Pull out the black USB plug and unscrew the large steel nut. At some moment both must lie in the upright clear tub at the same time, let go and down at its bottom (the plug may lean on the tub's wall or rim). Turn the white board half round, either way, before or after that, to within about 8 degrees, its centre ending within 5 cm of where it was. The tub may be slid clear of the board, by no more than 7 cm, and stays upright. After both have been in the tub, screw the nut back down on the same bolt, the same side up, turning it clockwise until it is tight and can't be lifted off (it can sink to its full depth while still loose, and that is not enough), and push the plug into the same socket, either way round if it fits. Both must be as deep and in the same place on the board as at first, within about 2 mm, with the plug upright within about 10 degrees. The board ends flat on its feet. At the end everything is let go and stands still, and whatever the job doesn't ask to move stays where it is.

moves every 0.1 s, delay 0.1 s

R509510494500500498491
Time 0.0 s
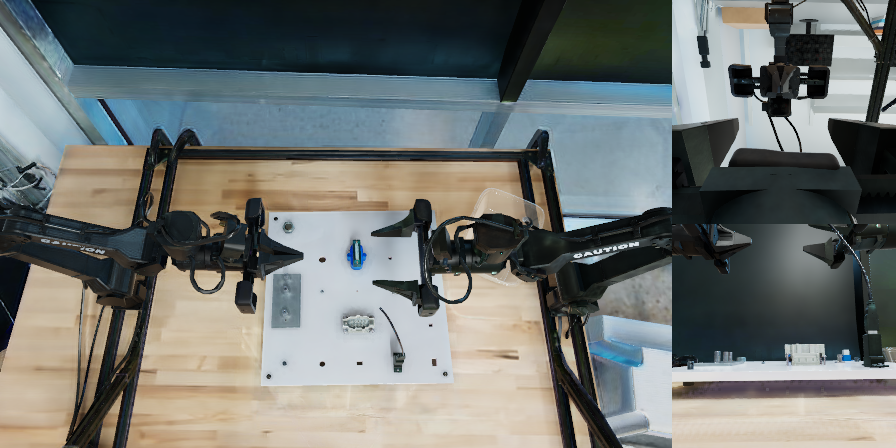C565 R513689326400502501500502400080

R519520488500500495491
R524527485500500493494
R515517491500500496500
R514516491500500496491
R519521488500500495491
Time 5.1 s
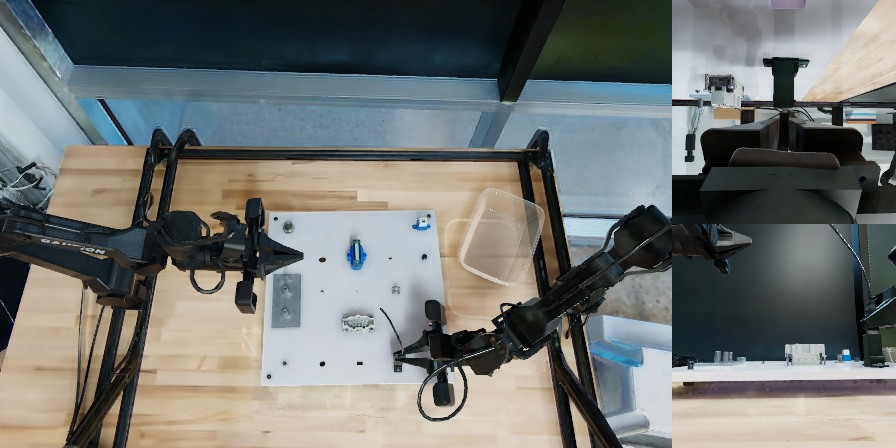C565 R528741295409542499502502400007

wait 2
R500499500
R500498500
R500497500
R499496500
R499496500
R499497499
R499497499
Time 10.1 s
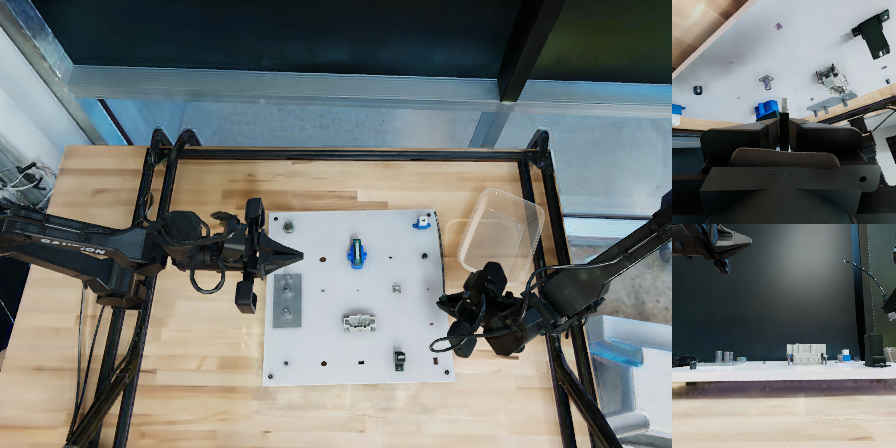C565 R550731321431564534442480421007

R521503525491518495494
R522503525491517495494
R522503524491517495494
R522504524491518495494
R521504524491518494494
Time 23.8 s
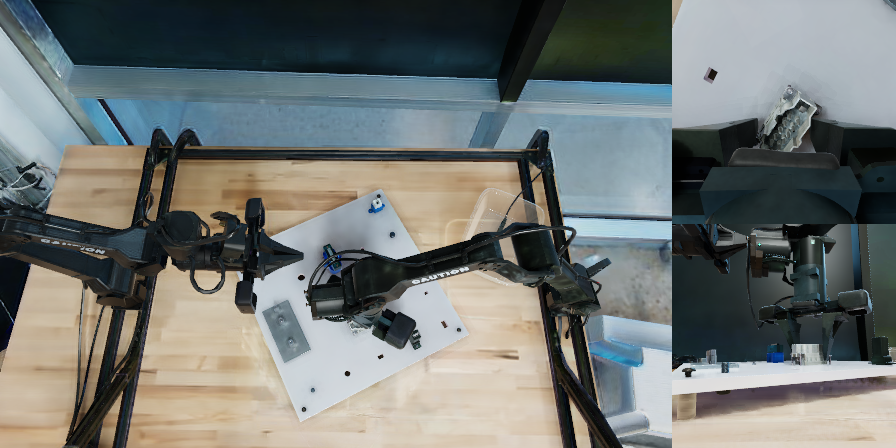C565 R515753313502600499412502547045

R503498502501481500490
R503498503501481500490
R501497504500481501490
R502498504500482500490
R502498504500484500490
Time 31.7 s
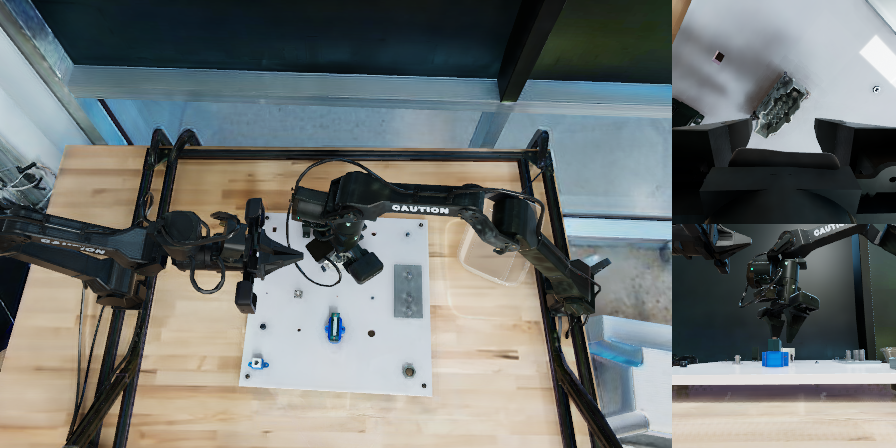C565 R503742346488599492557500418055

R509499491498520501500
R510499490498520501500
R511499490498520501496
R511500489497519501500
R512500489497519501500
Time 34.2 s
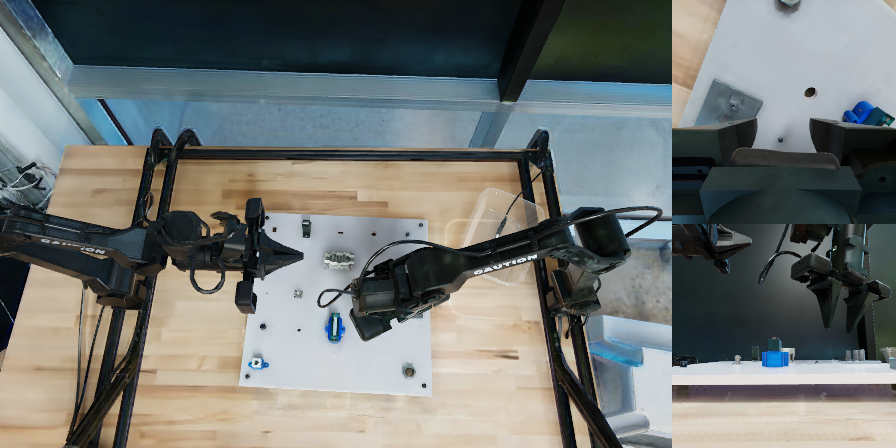C565 R528740313488599504411490456047

R506501483498519498500
R506500484498520498495
R507501484497520498495
R506501484497520498500
R506501483497519497500
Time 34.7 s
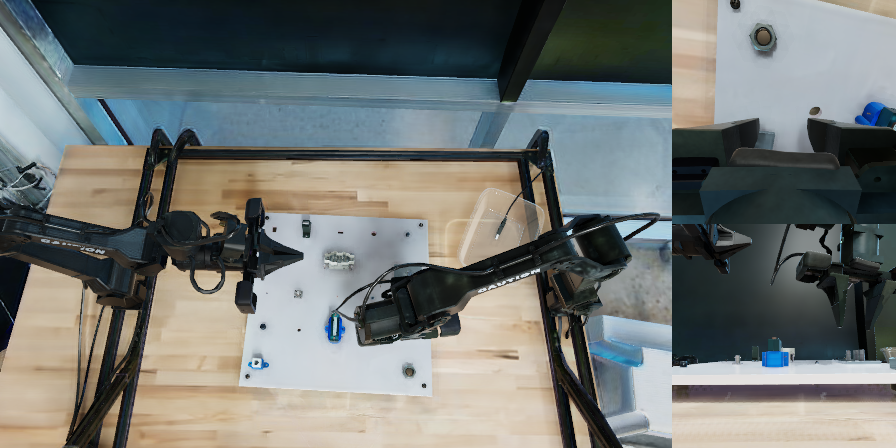C565 R531741304492600504401493489043

R506501482497519497500
R506501482498519498500
R506501484498520498500
R507501484497520498500
R506501483497520498500
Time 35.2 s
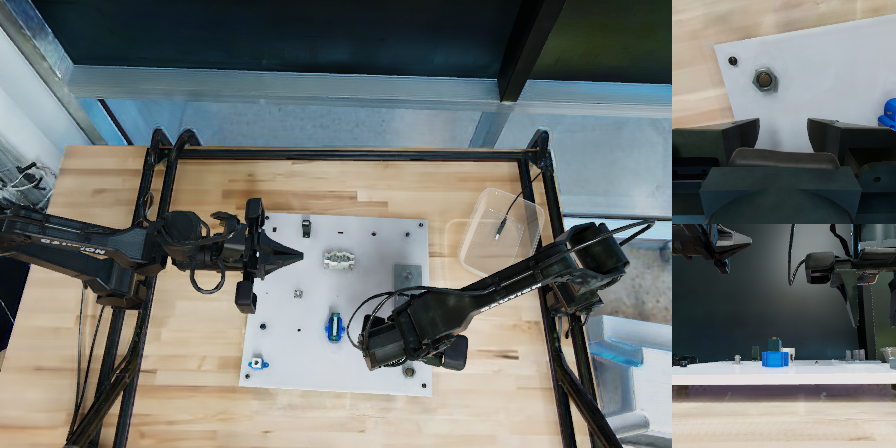C565 R534741296498600502403497523042

R506501484498518498500
R503500490499511499500
R502503494499506499500
R501507496499504499500
R501508496499504500500
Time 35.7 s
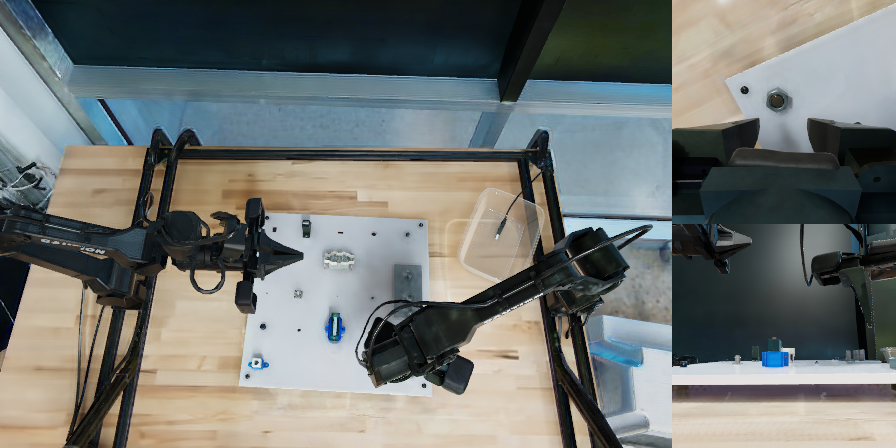C565 R536742290500600500410500543042

R501506497499503500500
R501505498500503500500
R501505497500503499500
R501506497500503499500
R500504498
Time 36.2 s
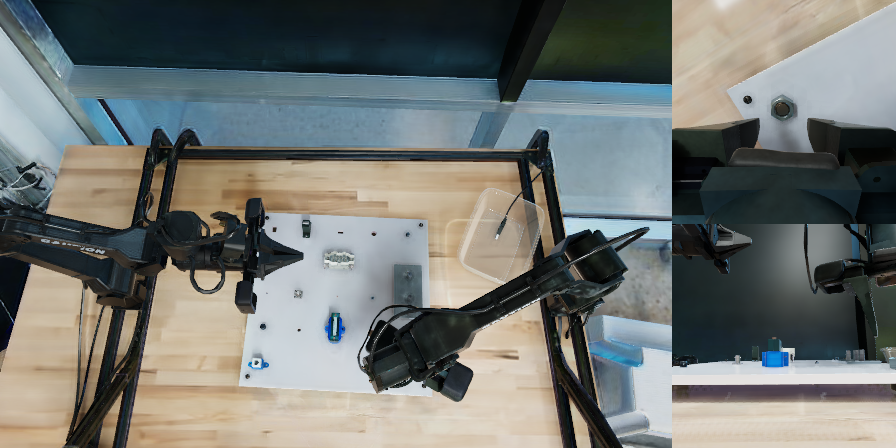C565 R536745289501600500413501549042

R500502499
hold
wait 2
R500506499
R500511500
R500512500
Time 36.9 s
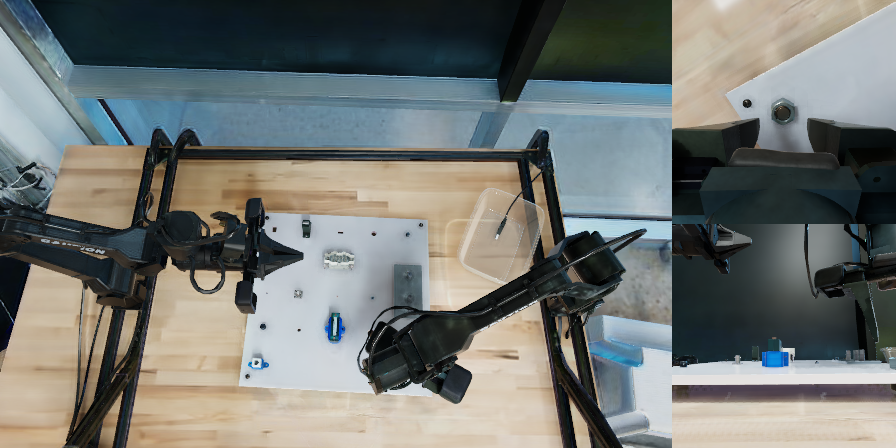C565 R536747288501600500413501550042

R500507500
R500505500
R500505499
R500507499
R500507499
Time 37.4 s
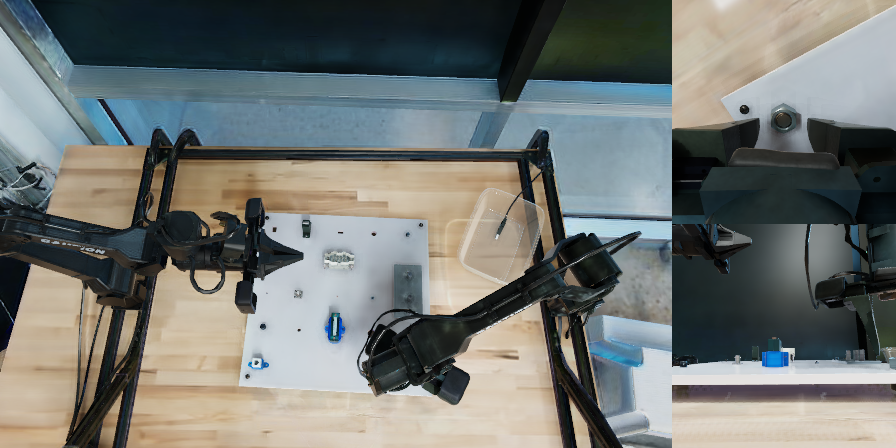C565 R536751288501600500413501549042

R500507500
R500506500
R500503500499501500460
R500501500499501500460
R500501500500500500471
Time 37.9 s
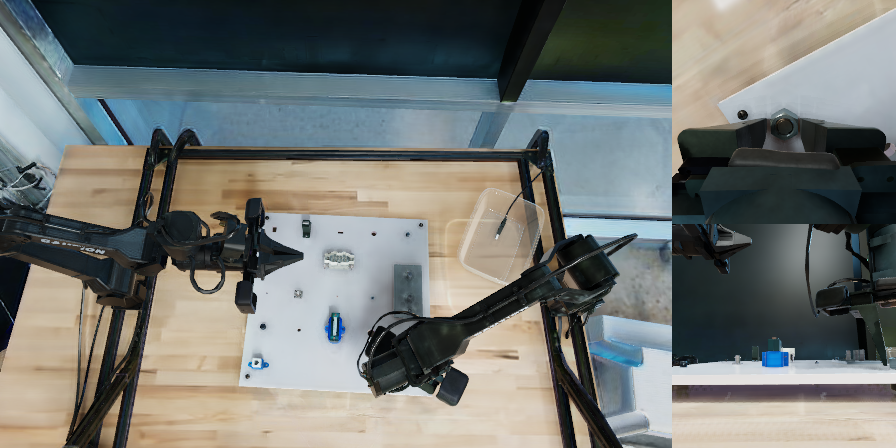C565 R537754288501600499413501550026

R500500500500500500477
R500500500500500500477
R501500500500500500478
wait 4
R500500500501480500490
R500500500501461501490
R500500500501450501490
R500500500501451501490
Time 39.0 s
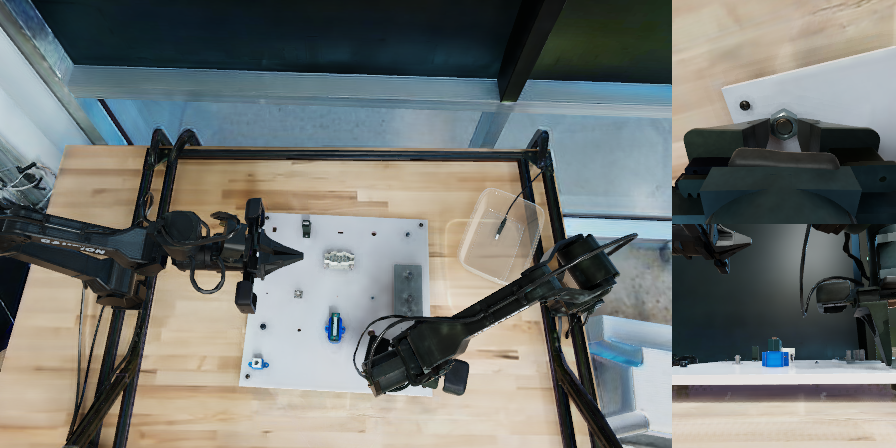C565 R537754288501600500402501518023

R499500500502452501490
R499500500502452501490
R499500500501452501490
R500500500501451500490
R500499500501471500490
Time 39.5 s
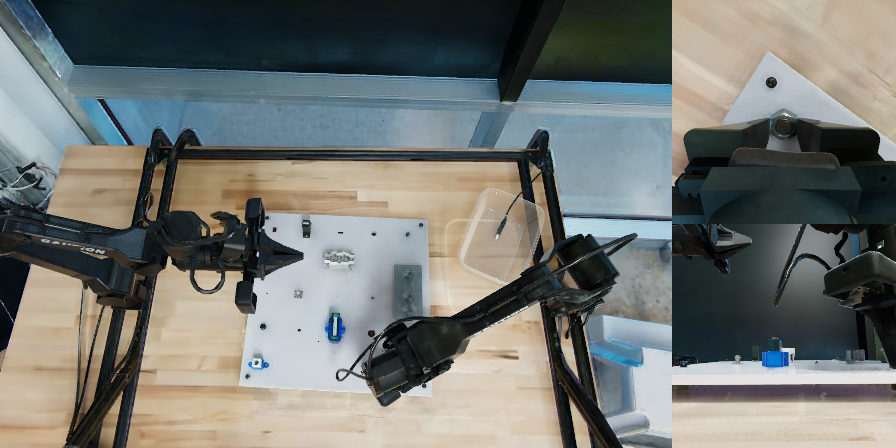C565 R538754289500600500421500438023

R499498500500491500490
R498496500
R499494499
R500493500
R499492500
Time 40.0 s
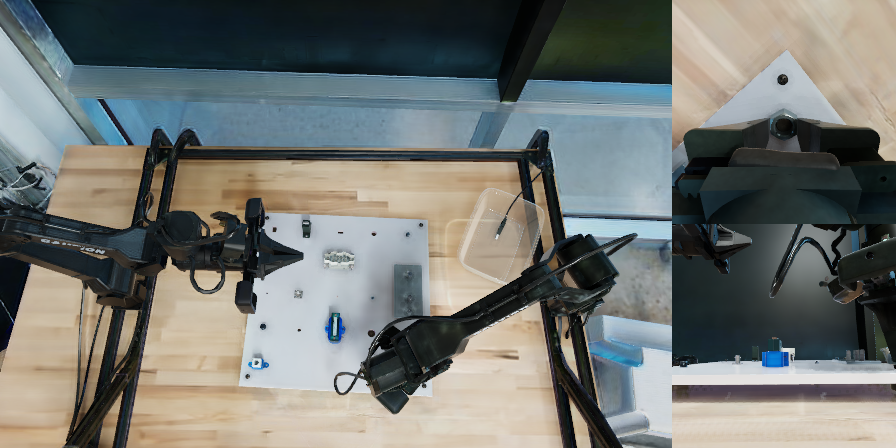C565 R538752289500600500433500426023

R499492500
R498493500
R499496500
R499498500
hold
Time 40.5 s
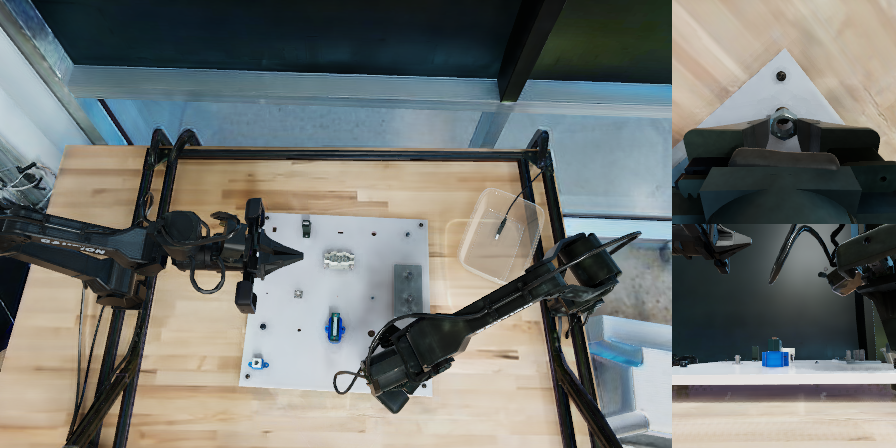C565 R538749289500600500433500426023

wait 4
R509489512500508500490
R519478523500516500490
R523480529500519500490
R523488529500518500490
R516494521500512500490
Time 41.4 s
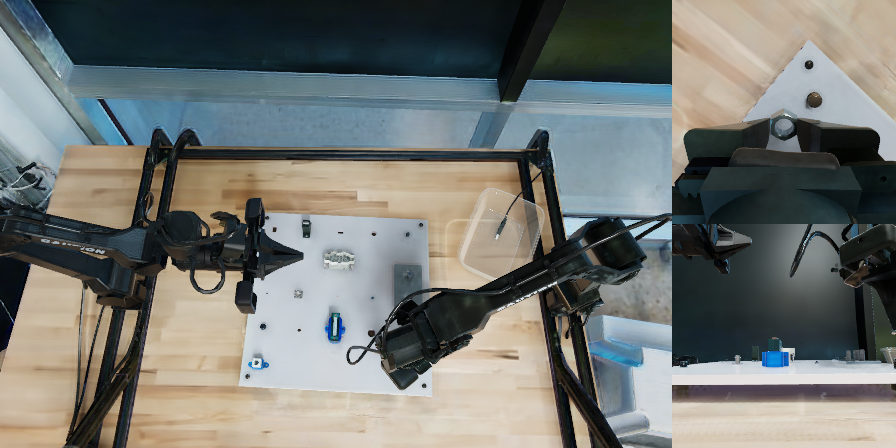C565 R544742297500600500420500441023

R516498521500512500490
R520500525500515500490
R518501522500512500490
R517500522500513500490
R520501526500514500490
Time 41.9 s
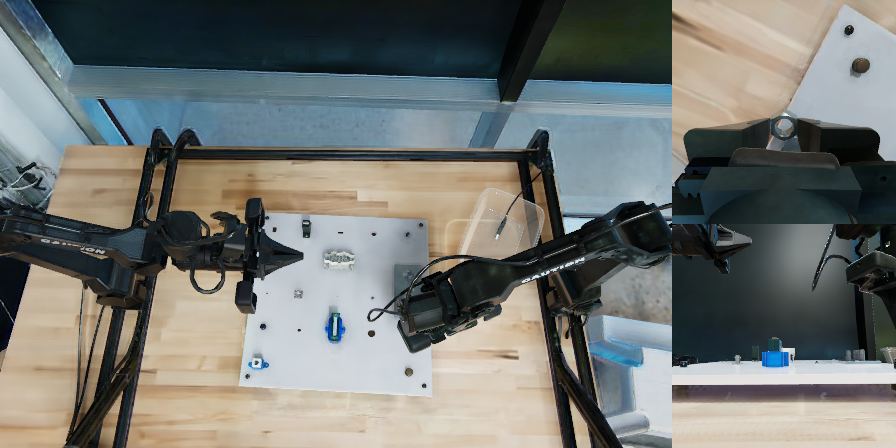C565 R553741308499600500408499460023

R518501523500513500490
R519501522500512499490
R521500526500514500490
R518500523500513500490
R518501522500513500490
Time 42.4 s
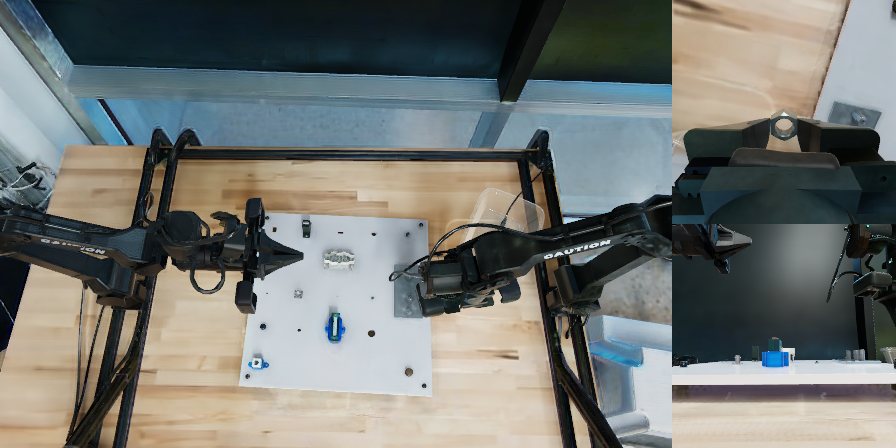C565 R562741320499600500402499483023

R521501526500514500490
R519501523500513499490
R518501522500513499490
R520501525500514500490
R519501522500512500490
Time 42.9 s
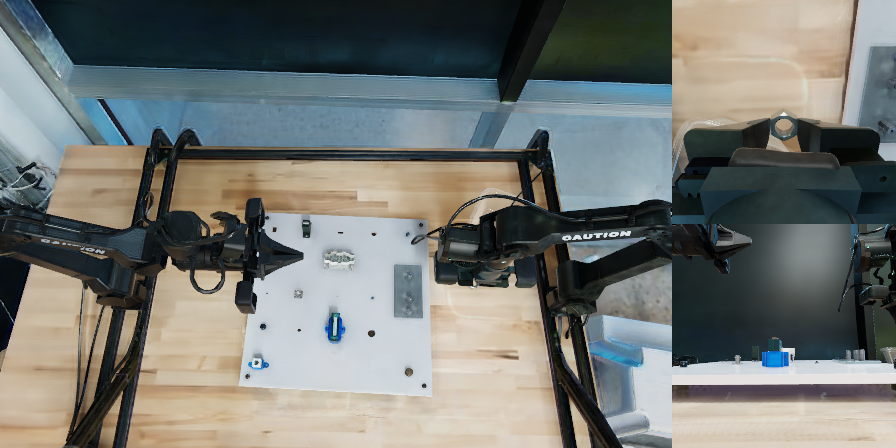C565 R571741332499600500400499506023

R518500522500512500490
R520500526500515500490
R518501523500513500490
R518504522500513500490
R520507525500516500490
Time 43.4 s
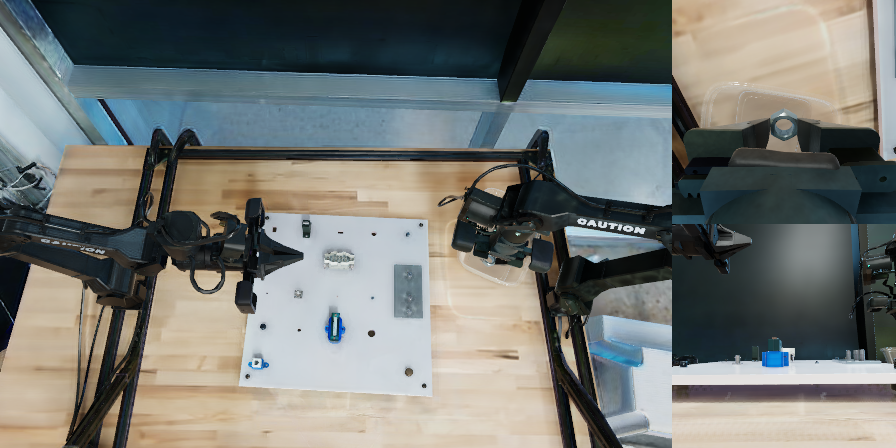C565 R580741343499600501404499529023

R514505518500512500490
R508515509500505500490
R504524505
R504520504
R501516502
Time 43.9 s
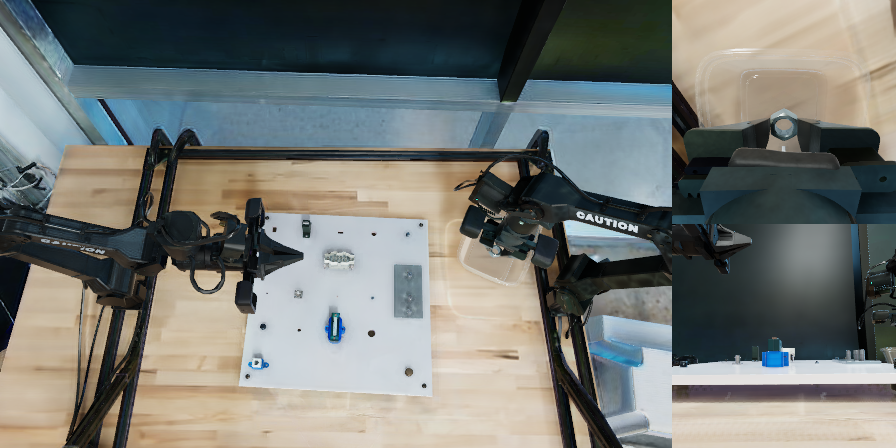C565 R585748350499600501409499542023

R500517501
R500517500
R499513500
R500511499
R501509499
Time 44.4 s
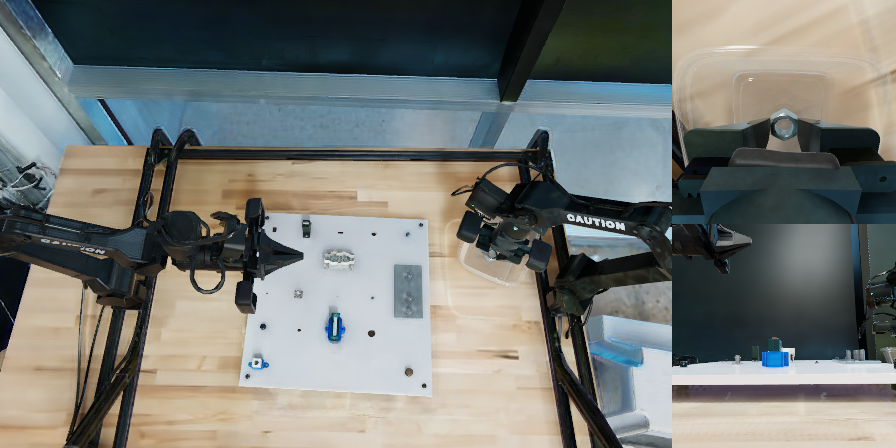C565 R585755350499600501409499541023

R500506499
R500506500
R500506500
R500507500
R500506500
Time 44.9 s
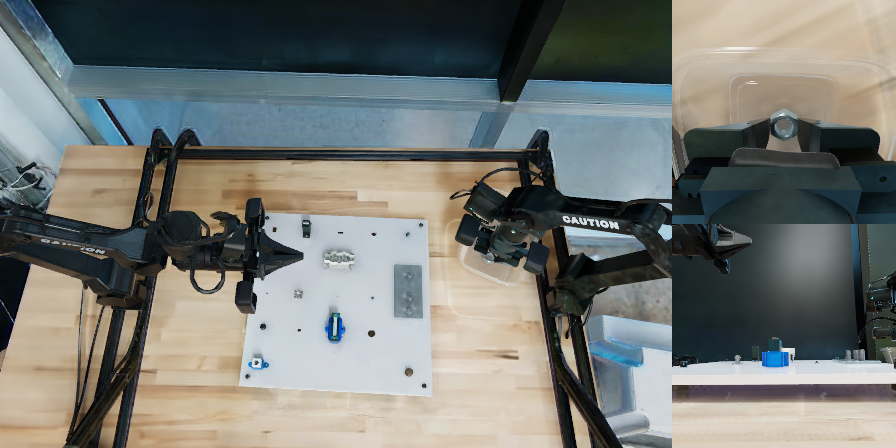C565 R585758350499600501409499541023

R500504500
R501502499
R501501499500500499515
R500501500500500500515
R500500500500500500513
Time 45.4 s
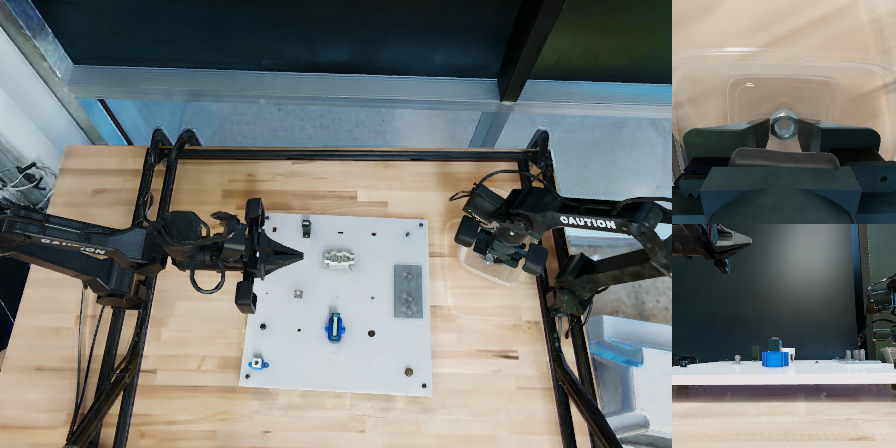C565 R585760350499600501409499541029

hold
hold
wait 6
R502484502
R503467504
R508471514504500497496
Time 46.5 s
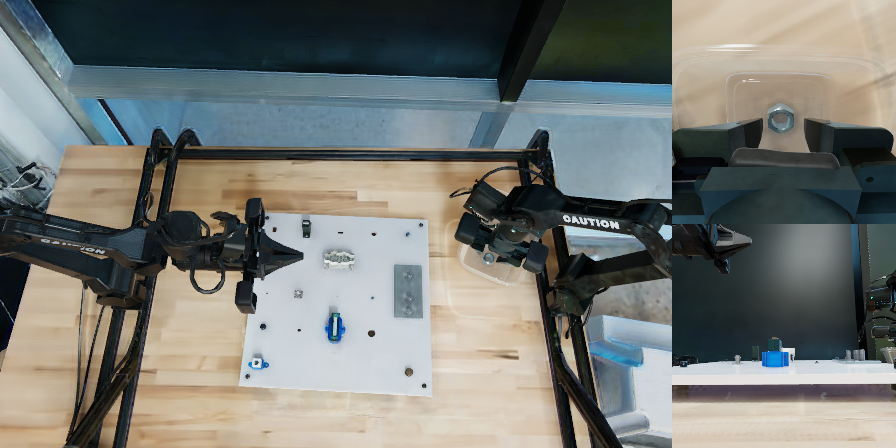C565 R585755351499600501409498541037

R511484521508500495500
R510493521509500496500
R509496517507500497494
R507498514505500497494
R506498513505501497500
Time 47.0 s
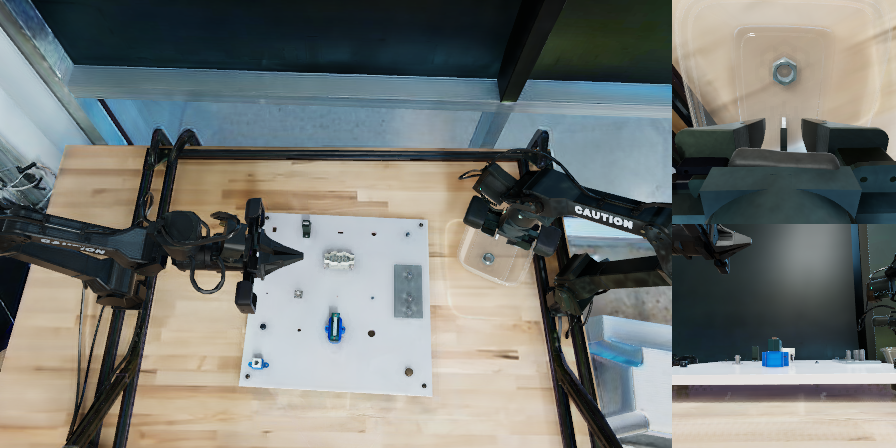C565 R590749359505599512409499541030

R505499510504500498500
R504499508503500499500
R503499506
R503499506502500499500
R503499506502500498500
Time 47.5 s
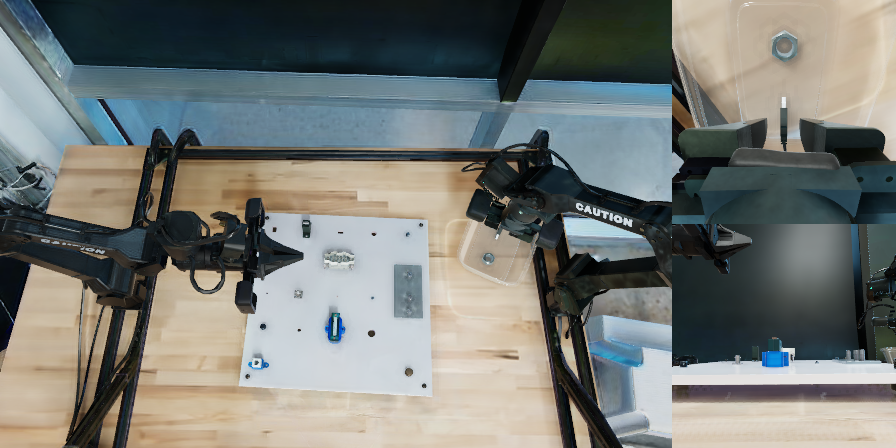C565 R592748364507598517409499542029

R503500506502500498500
R502499506
R502500503
hold
hold
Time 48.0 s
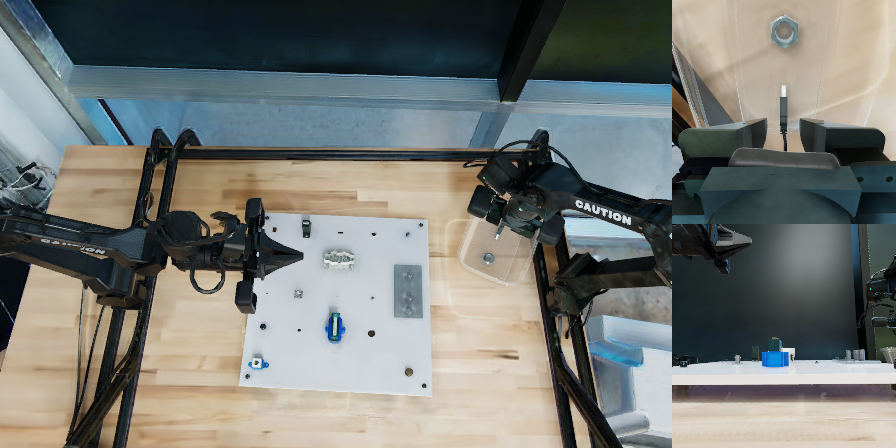C565 R593748366509598519409500542029

hold
R500507501
R501515502501500500500
R501511502
R502510502
R501510503
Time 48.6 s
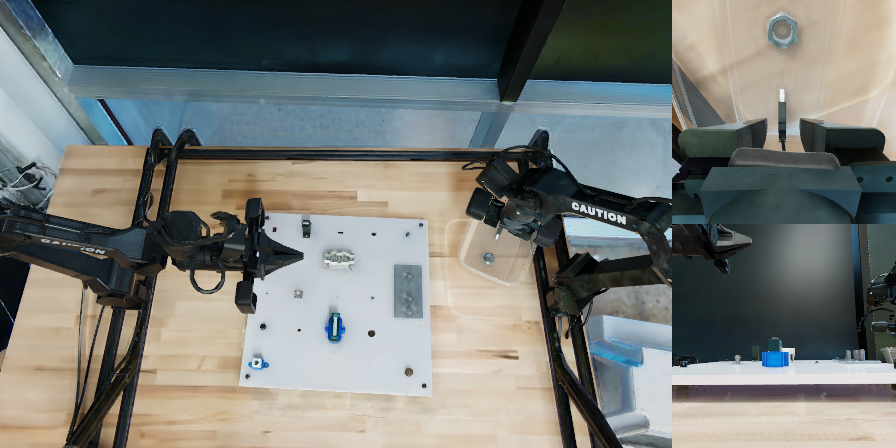C565 R593752367508598520409499542029

R501511503
R500507501
R501506500
R501506501
R501506501
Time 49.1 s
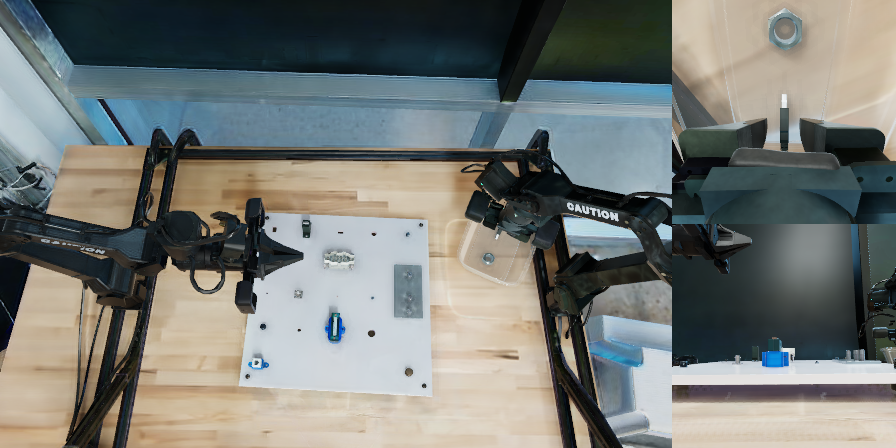C565 R594756368509598520409499542029

R500506501
R500506501
R501506501
R500503501500500500472
R500501500500500500472
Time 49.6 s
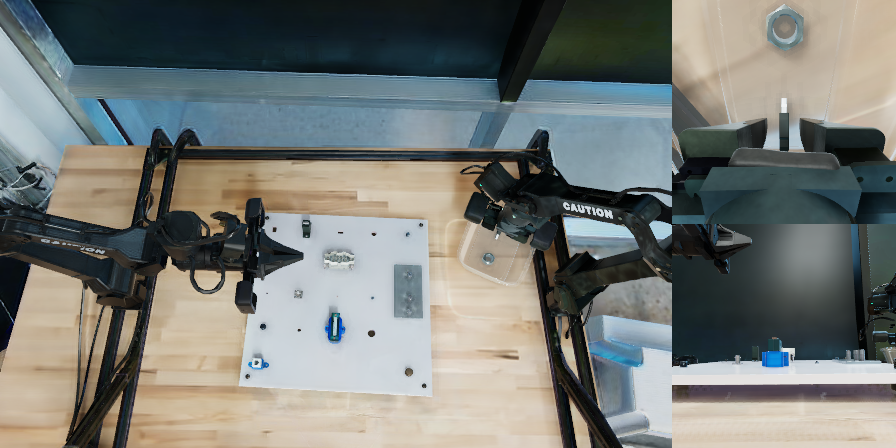C565 R594759368509598520409499542023

R500500500500500500484
R500500500500500500494
R500500500500500500494
R500500500500500500494
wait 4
R501477500503496501494
R500454500505491502494
R494451499506488503494
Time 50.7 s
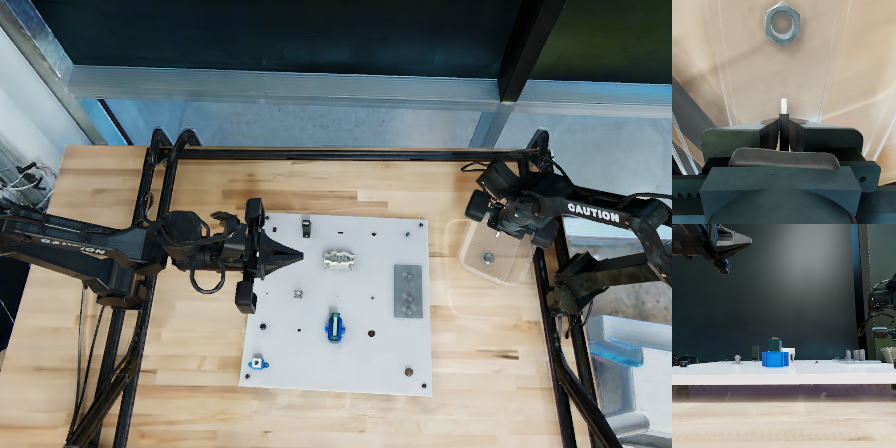C565 R594753369507597523408497538007

R488459499506487503494
R479474501508485505494
R474484501509484505494
R469492500509484505494
R466495501509484505494
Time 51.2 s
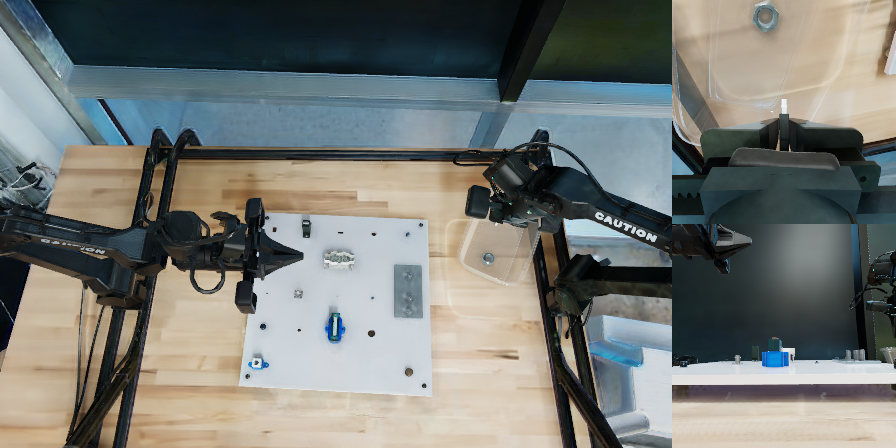C565 R585739369493593535402488513007

R465496500509484505494
R465497500509484505494
R464497500509484505494
R464497501509484505494
R465496500509483505494
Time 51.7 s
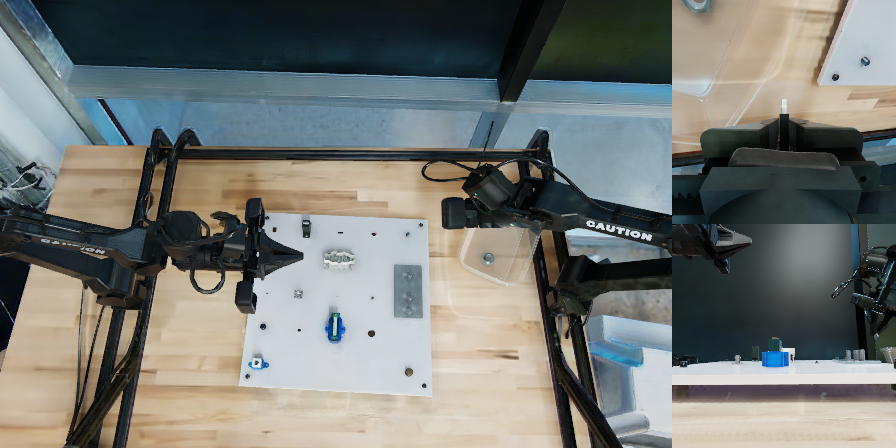C565 R567737369473586544404479482007

R465496500509483505494
R464496500509484505494
R464496500509484505494
R465496500509484505494
R465496500509483505494
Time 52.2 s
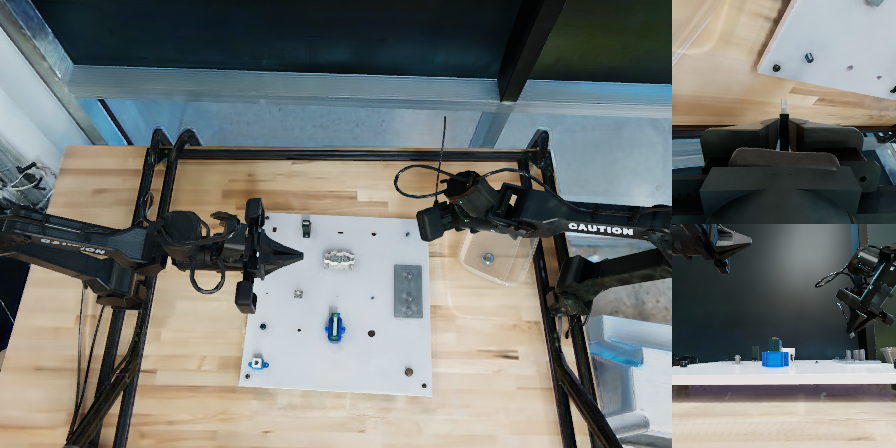C565 R549735370453575546415476453007

R465497499509483505494
R464496499509483505494
R464496499509484505494
R464496499509484505494
R464495499509484506494
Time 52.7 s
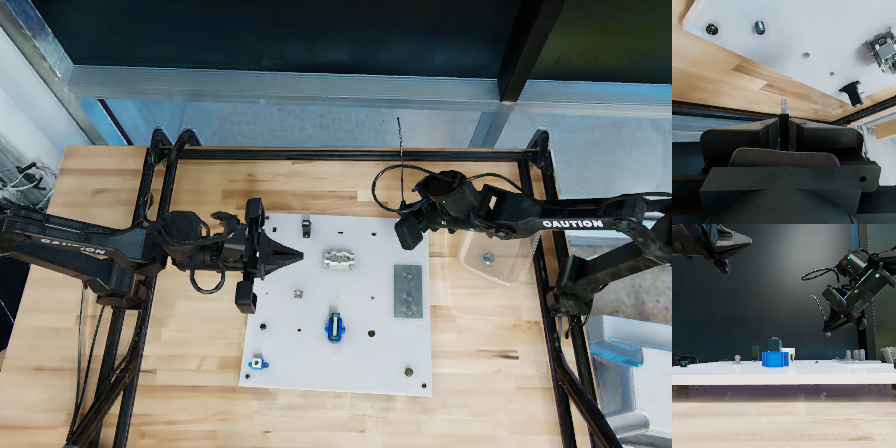C565 R531734370434564540435479427007

R464495499509483506494
R464496499509483505494
R465496499509484505494
R465495499509484505494
R465496500509484505494
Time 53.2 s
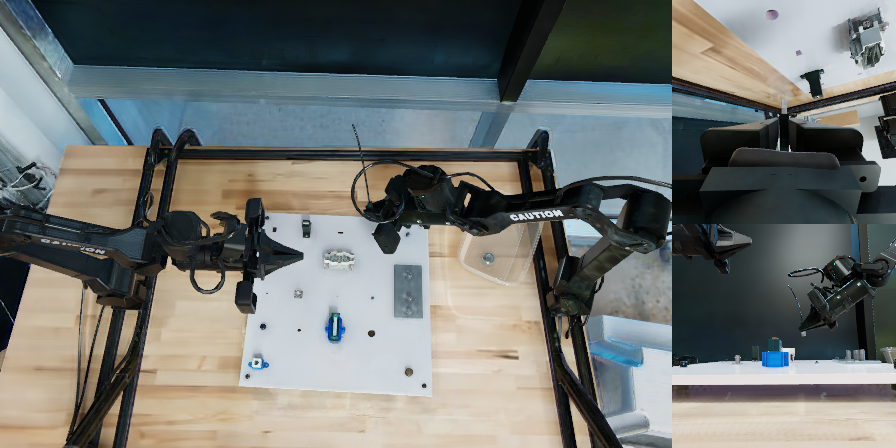C565 R513732369419552528461487409007

R464496499509483505494
R465496499509483505494
R467497499509484505494
R468499499509484505494
R471502498505490503494
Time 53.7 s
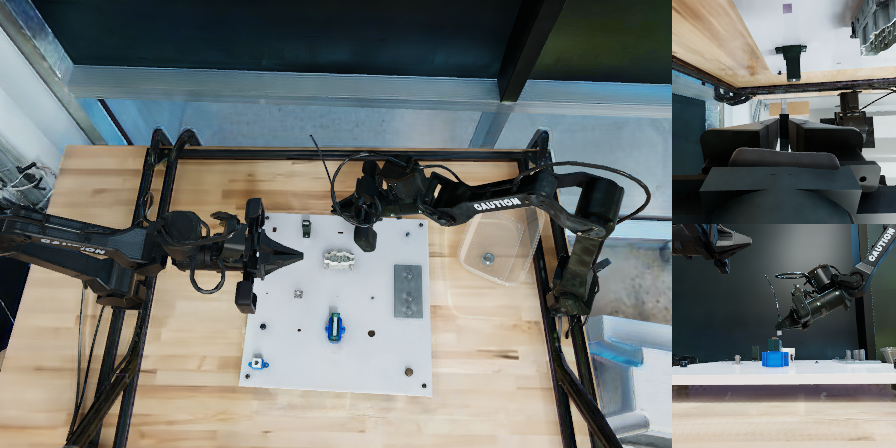C565 R495731369410542509489499401007

R476504498501496501494
R481504498
R488503499
R490503500
R491503500
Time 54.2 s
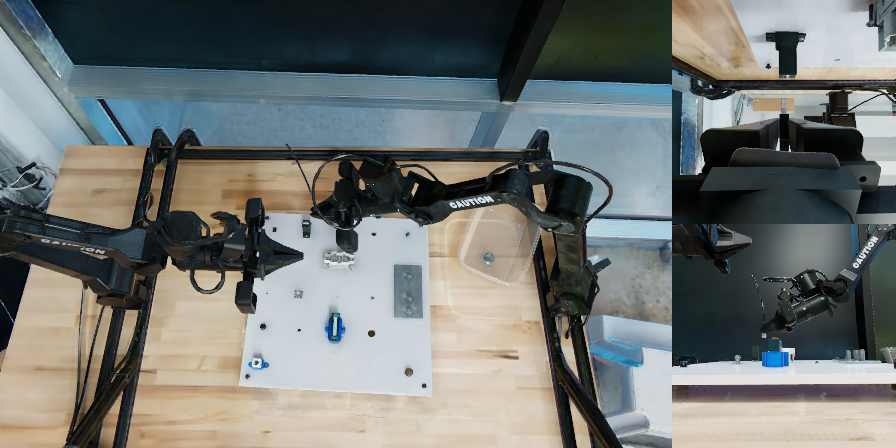C565 R485733368408540504496501400007

R491502500
R493502500
R494502499
R494501499
R494501500
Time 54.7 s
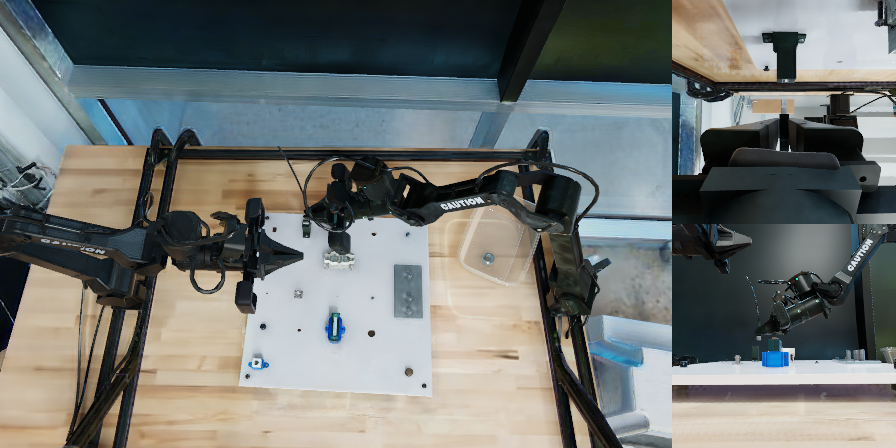C565 R482735367408540504496501400007

R494502500
R496501500
hold
hold
hold
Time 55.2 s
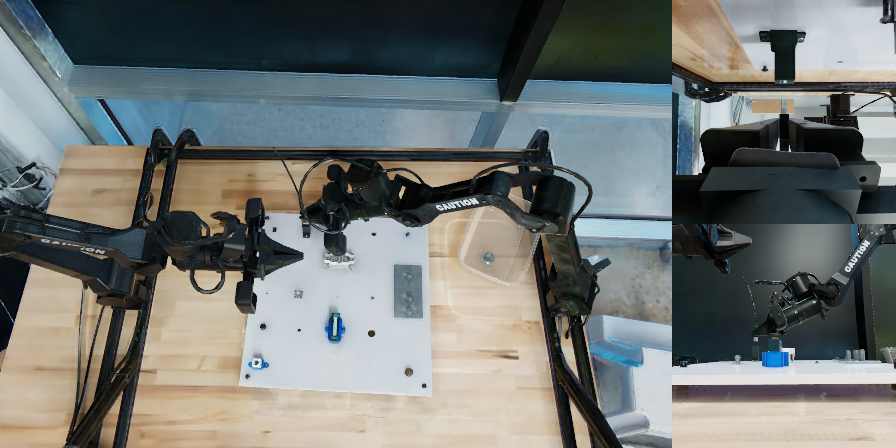C565 R480736367408540504496501400007

hold
R500502501
R500503500
R500504500
R500504499
R500505499
R500505500
R500504500
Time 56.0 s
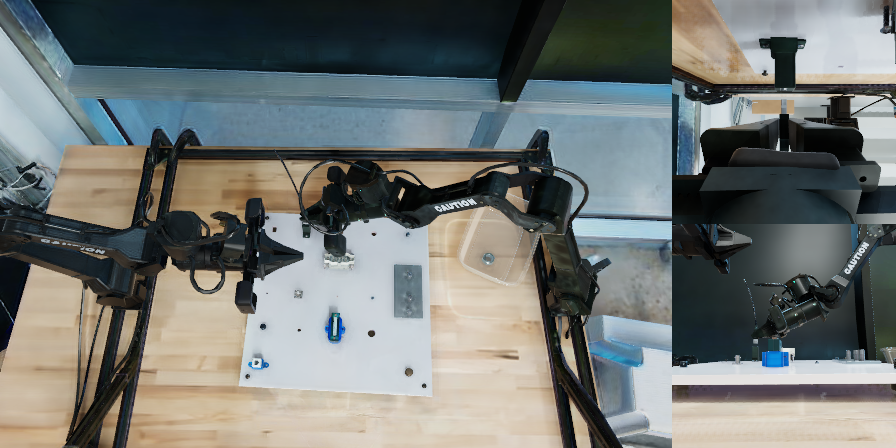C565 R480737367408540504496501400007

R500505500
R500504500
R500505500
R500504500
R500505500
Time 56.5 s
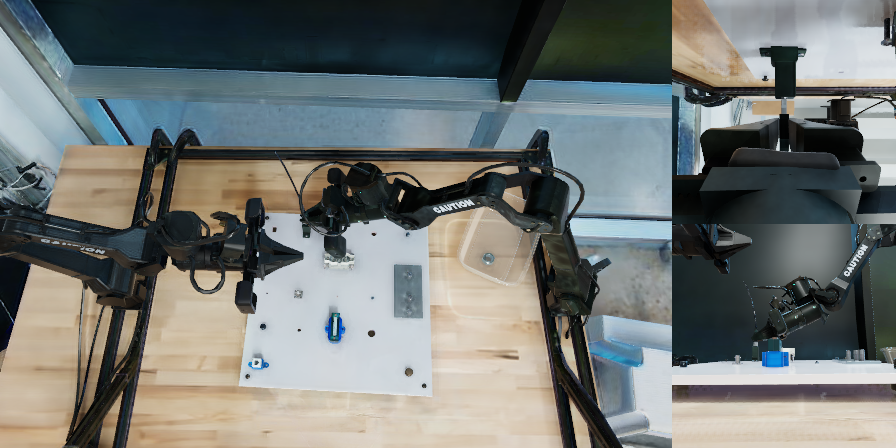C565 R480739367408540504496501400007

R500503500
hold
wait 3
R500502500
R501504500
R501506500
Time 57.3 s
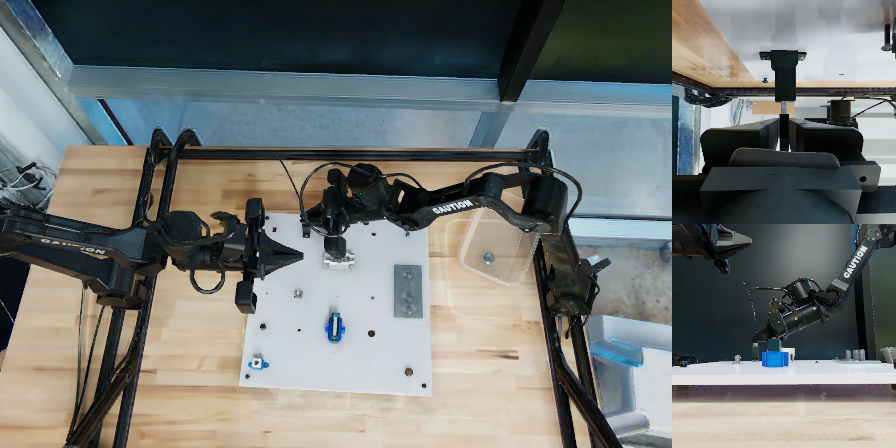C565 R480740367408539504496502400007

R501507500
R501508499
R501509499
R502511499
R502512500500501497494
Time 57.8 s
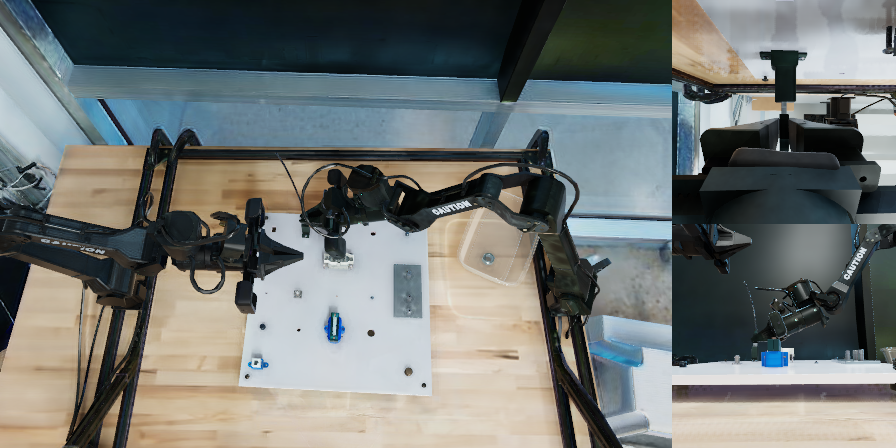C565 R480740367407537504496502400007

R502513499500500497494
R502512499
R503512500
R503511499
R503510500499501497494
